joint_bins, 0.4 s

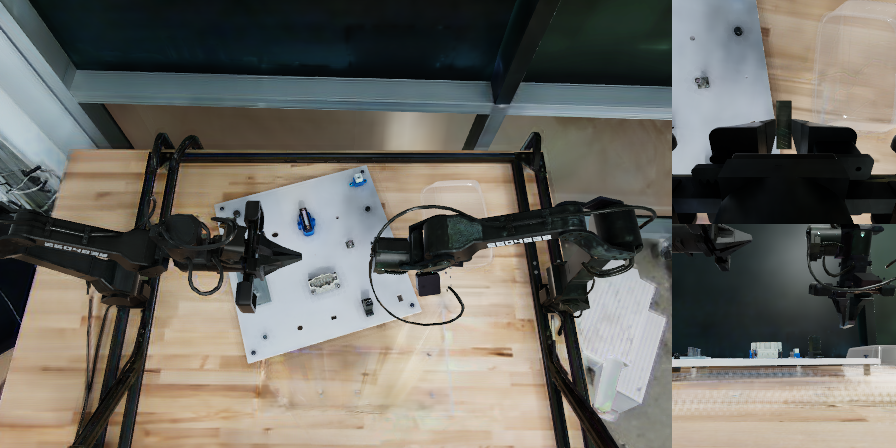R joints -1 98 73 -62 24 -100, 313 -75 119, 3 -40 -91, -99 -15 4, 16. Camera 467 292 1049, 1 -41 -91, -100 -2 0

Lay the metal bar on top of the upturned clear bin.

103 110 105 135 128 126 1
